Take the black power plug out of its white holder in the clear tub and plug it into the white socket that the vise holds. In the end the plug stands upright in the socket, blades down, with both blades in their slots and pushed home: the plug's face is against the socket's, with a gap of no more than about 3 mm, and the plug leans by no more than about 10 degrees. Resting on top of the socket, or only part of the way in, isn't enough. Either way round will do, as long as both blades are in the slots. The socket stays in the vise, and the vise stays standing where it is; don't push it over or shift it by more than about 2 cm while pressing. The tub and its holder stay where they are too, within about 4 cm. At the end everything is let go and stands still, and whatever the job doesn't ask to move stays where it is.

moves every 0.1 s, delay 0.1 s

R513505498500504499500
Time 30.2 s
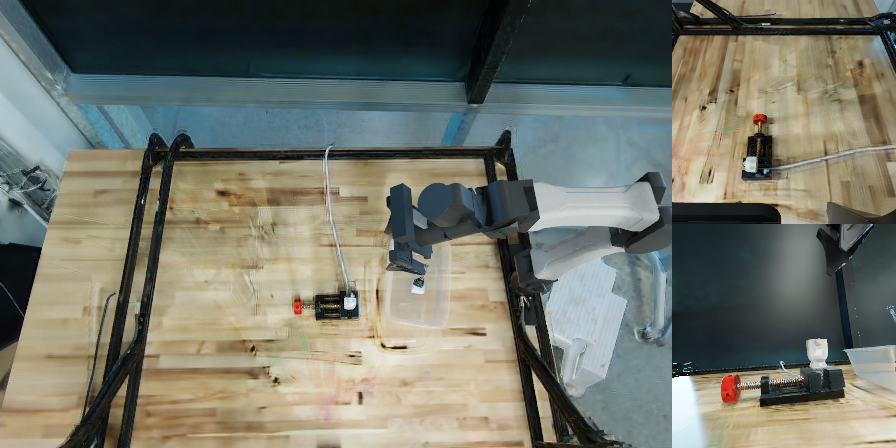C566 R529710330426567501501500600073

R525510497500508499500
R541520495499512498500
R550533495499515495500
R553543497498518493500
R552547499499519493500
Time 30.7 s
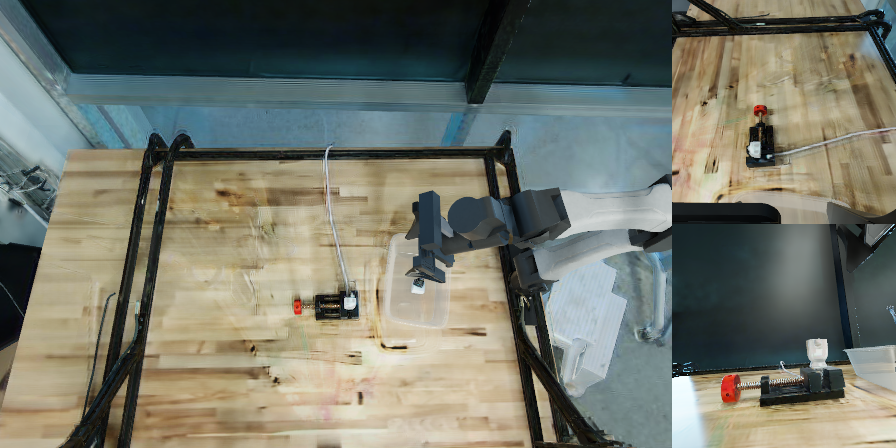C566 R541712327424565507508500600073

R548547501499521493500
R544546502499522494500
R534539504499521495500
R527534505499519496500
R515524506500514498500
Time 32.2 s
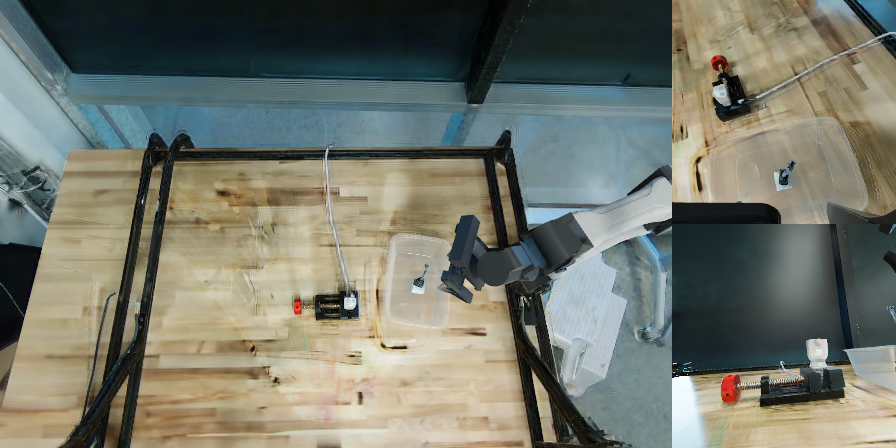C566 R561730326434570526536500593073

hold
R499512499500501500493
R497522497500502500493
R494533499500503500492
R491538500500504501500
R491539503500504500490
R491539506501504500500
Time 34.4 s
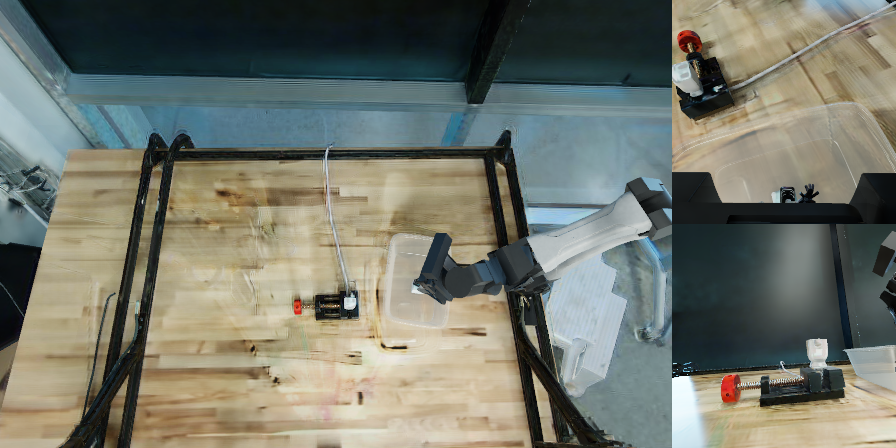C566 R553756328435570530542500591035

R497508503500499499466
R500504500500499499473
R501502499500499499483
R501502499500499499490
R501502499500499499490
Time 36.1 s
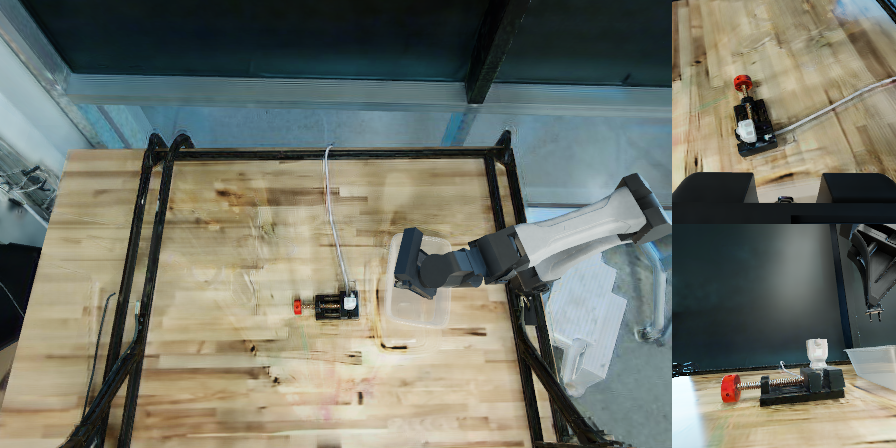C566 R533735319433573516523500597010

R440486472500478501491
R452492481500483502491
R464497488500488502491
R477497495499493503491
R483496499499496504491
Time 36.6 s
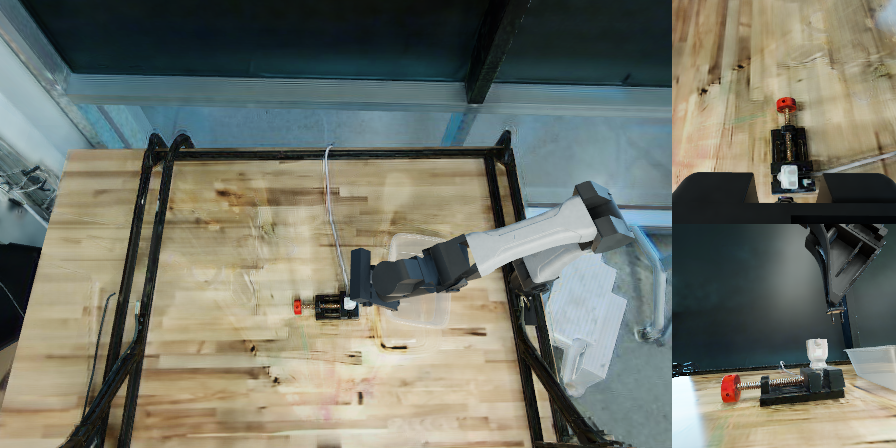C566 R517738312434575503504499600010

R488491500499498504491
R492491499500499503491
R494492499
R494492499
R494492499
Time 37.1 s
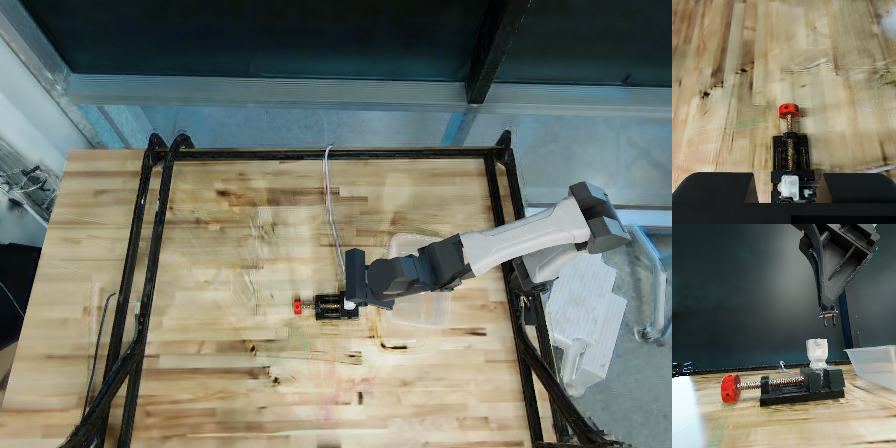C566 R516738313433574502502499600010

R494492499
R494492499
R494492499
R495492499
R497495500
R499498500
hold
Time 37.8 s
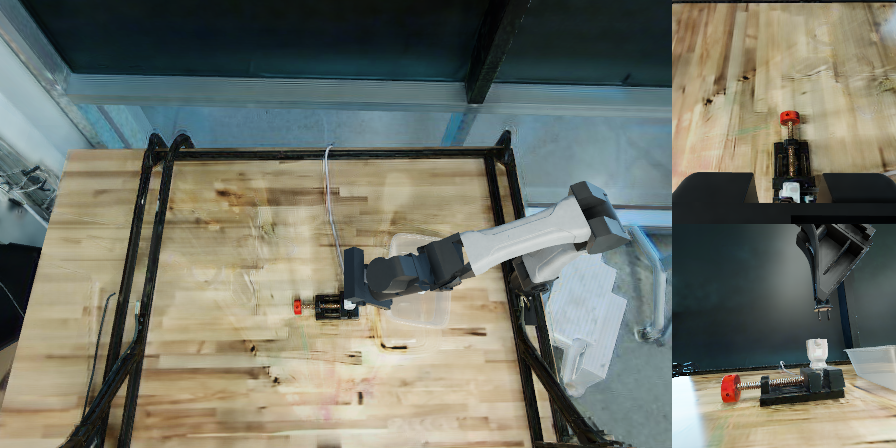C566 R514736312431572501502500600010

hold
R499504502
R497506503
R496508504
R498508504
R500509504
R500510503
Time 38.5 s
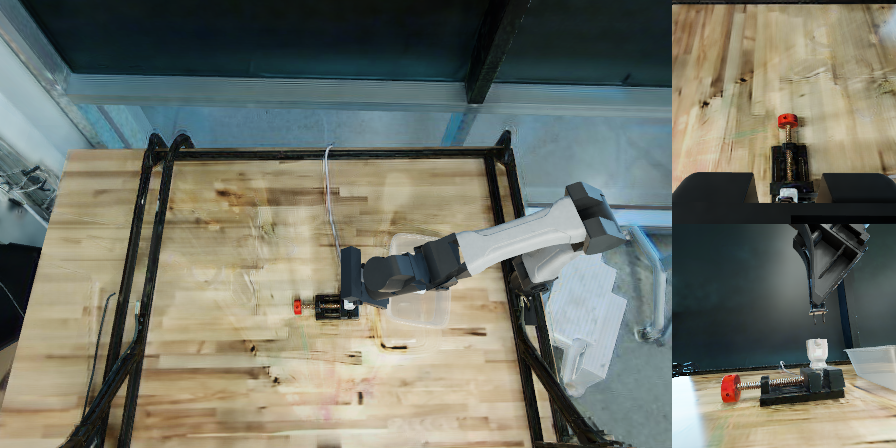C566 R512737313430572502502499600010

R501513504
R503514504
R506514503500500497491
R507513503500500497491
R507513503500500497491
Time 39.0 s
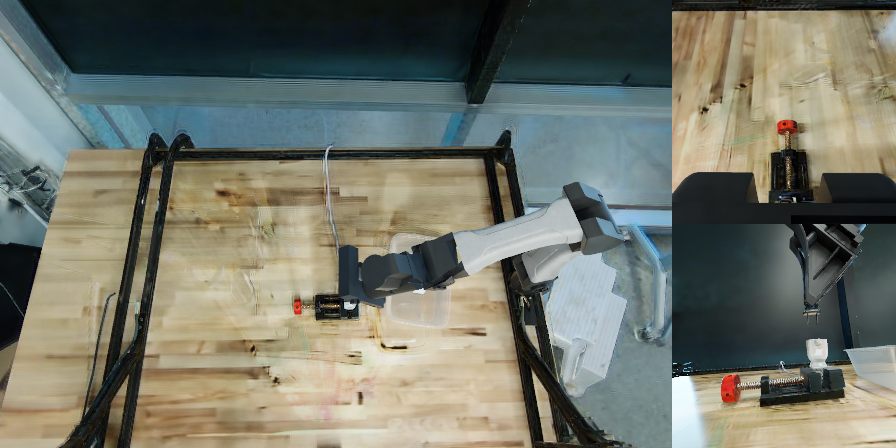C566 R511736313429570501502500600010

R508513503500500496491
R508514503500500496491
R507512502500500497491
R505509501
R502504501
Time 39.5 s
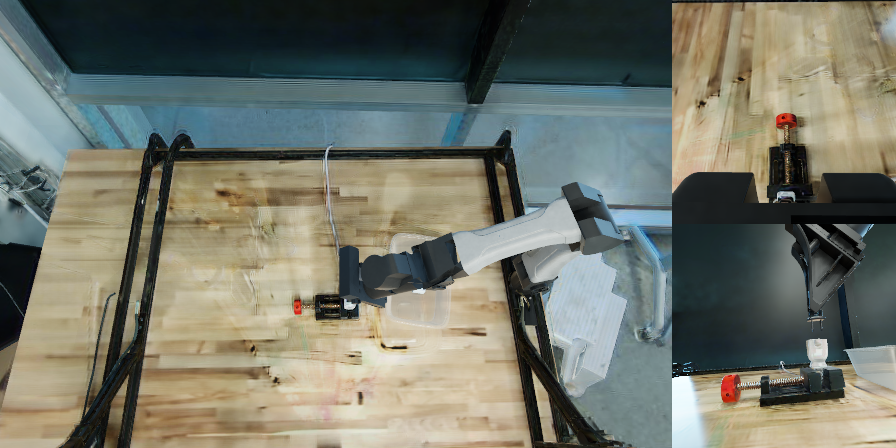C566 R512739314431572501502500600010

hold
hold
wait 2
R500502500
R501503500
R501505500
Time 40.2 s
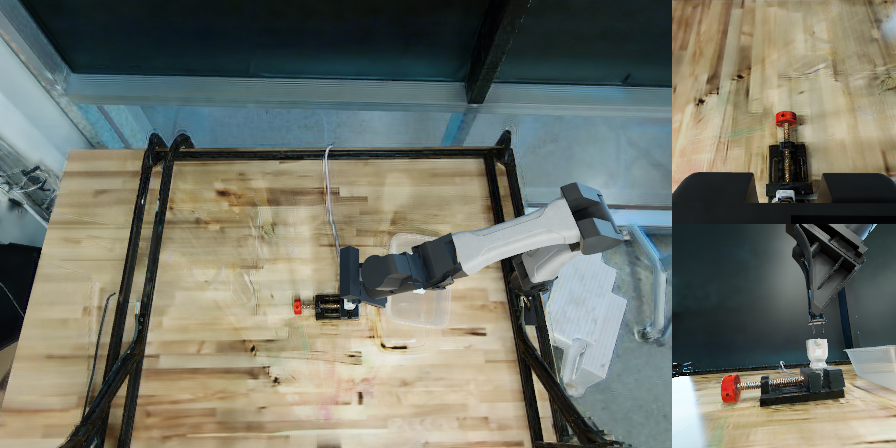C566 R512740314431572501502500600010

R501506500
R499506500
R499506500
R499507500
R499508500
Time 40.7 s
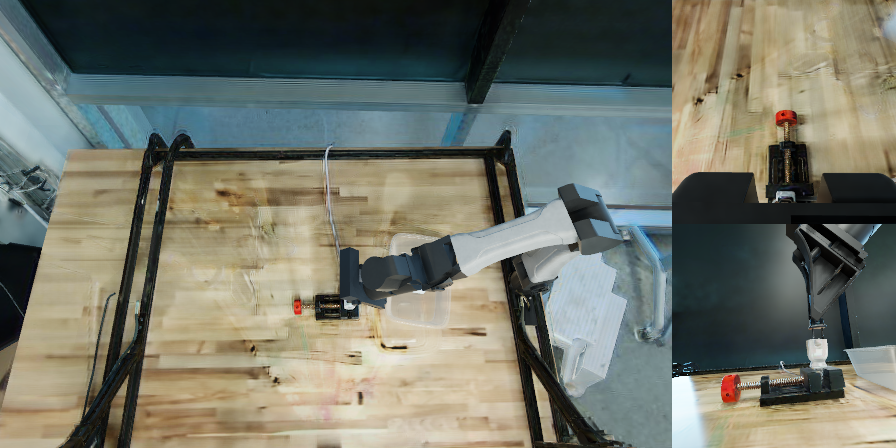C566 R512742314430571501502500600010

R500510500
R501510501
R501508501
R501508501
R503509501501500498491
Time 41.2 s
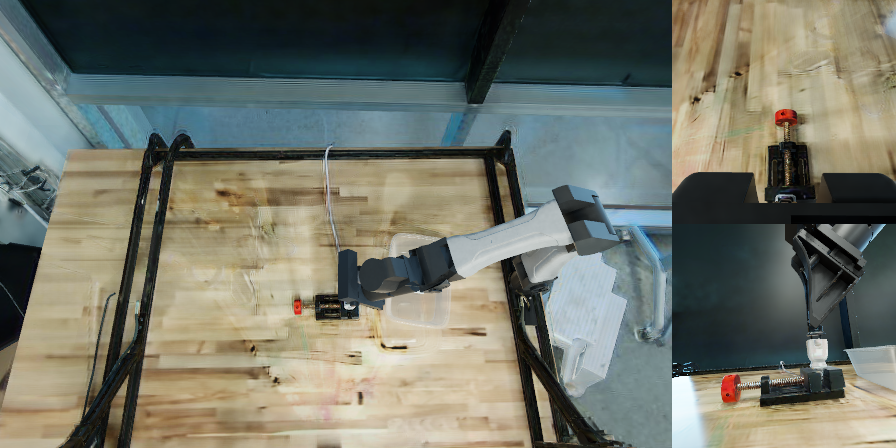C566 R511744314430571501502500600010

R505511501501500497491
R505511501501500497491
R506513501501500496491
R507515502501500496491
R508513502501500496491
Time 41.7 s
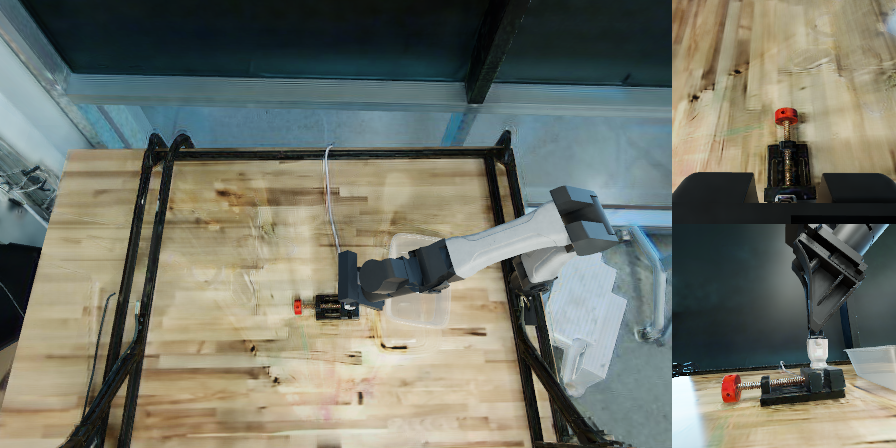C566 R512746314430572501502500600010

R509515502501500495491
R511518502501500494491
R512519502501500494491
R512519502501500494491
R512518502502500494491
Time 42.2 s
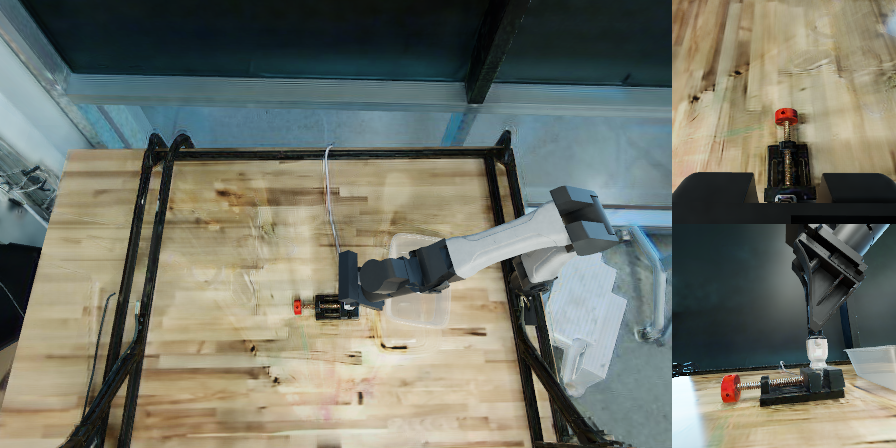C566 R511746314430571501502500600010

R512518502502500494491
R512519502502500494491
R512519502501500493491
R512519502501500493491
R512518502502500493491
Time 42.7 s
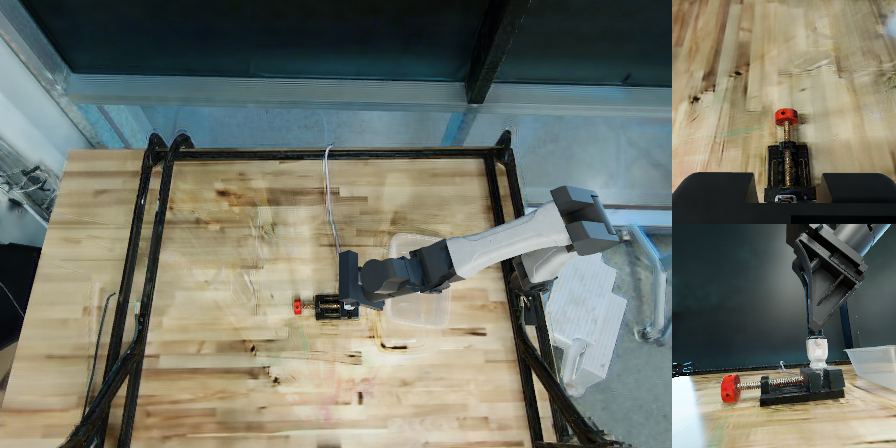C566 R511746314429571501502500600010

R511519502502500493491
R506509501501500497520
R500499500500500500520
R505488500500500500538
R509474499500500501518
R515459499500500502517
R515442497499500506506
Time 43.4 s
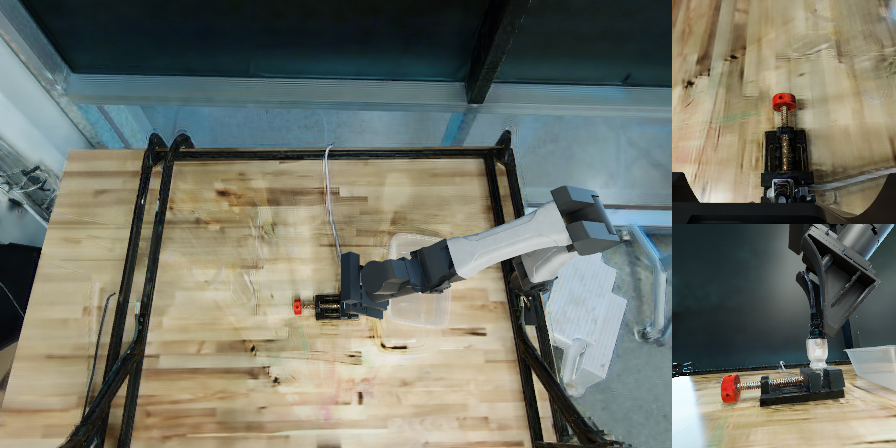C566 R517747315435576502502499600052

R515435497498500509513
R514435495498500510508
R514444494498500508513
R512453494498501507508
R505464495498501507505
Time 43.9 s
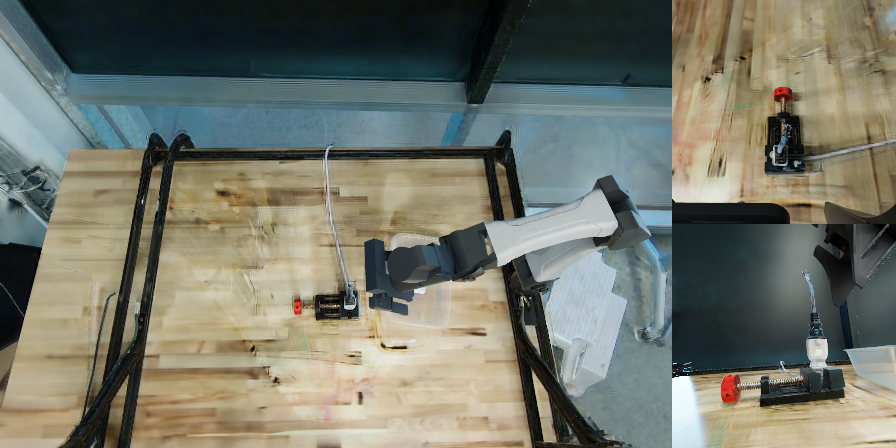C566 R527732315434575501500499600075

R499472496498502507500
R497476496499502506500
R497477496499502506500
R496477496499502506500
R496477497498502506500
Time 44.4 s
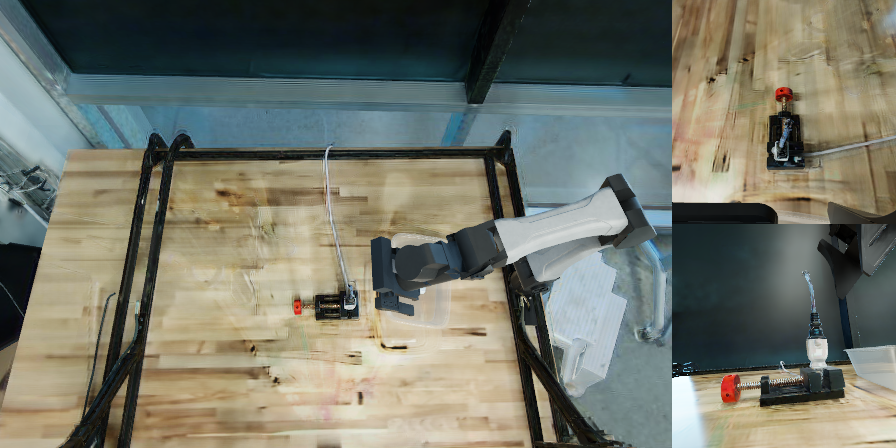C566 R527730315433574501500499600075

R496480498498502506500
R498487499499501504500
R500495499
hold
hold
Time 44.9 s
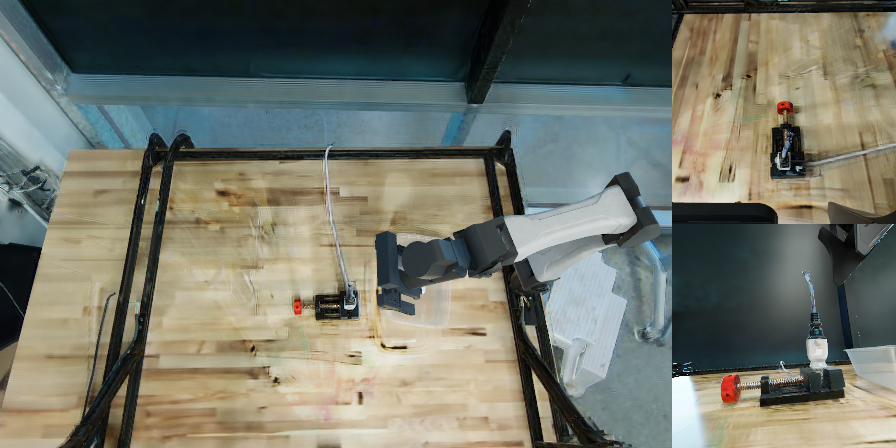C566 R526724314429571501502500600075

hold
hold
hold
hold
hold
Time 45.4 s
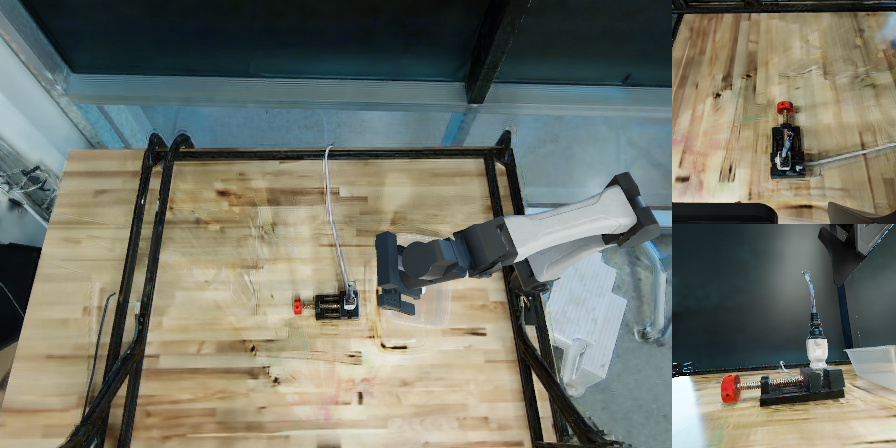C566 R526724314429571501502500600075

hold
hold
hold
hold
hold
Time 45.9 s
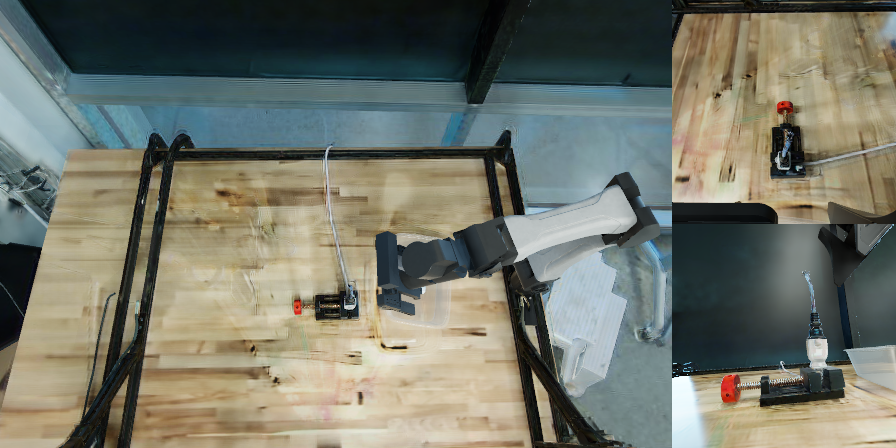C566 R526724314429571501502500600075

hold
hold
hold
hold
hold
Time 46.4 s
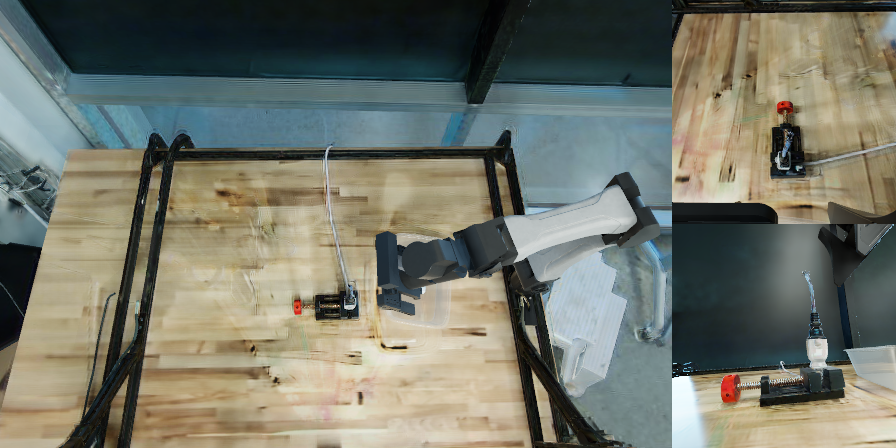C566 R526724314429571501502500600075

done
